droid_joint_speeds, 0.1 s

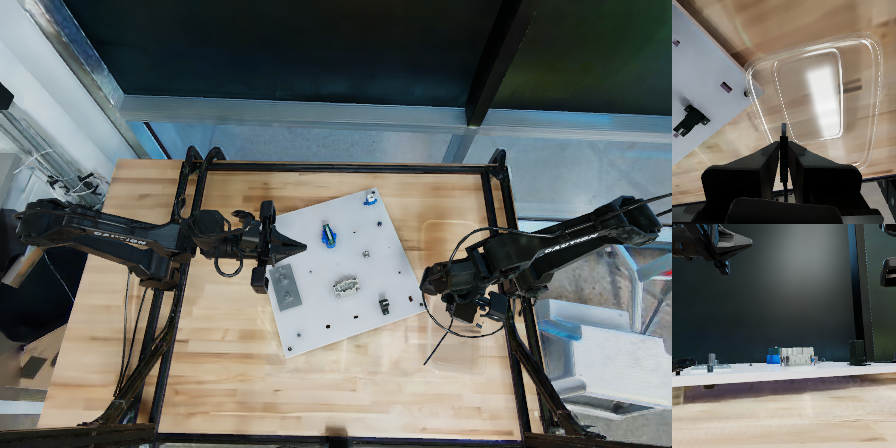R joints 14 65 46 -58 -10 -54, 202 77 122, 16 23 -96, -93 37 -6, 8. Camera 467 296 1039, 0 -43 -90, -100 0 0

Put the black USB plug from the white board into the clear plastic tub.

[0.39, 0.17, -0.02, -0.21, 0.23, -0.07, 1.00]
